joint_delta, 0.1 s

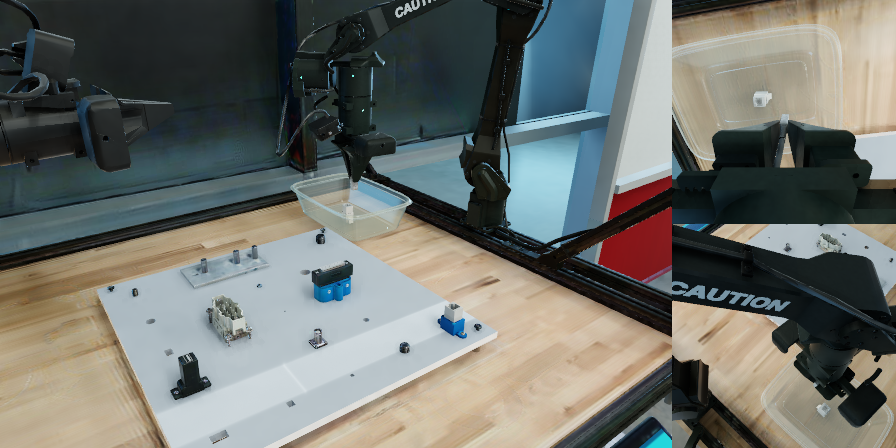R joints -44 83 59 -65 1 -35, 169 -166 108, -1 -1 -100, 14 99 -1, 8. Camera 696 548 396, -52 -76 -40, -83 56 0

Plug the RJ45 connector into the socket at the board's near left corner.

R558477483491500554492
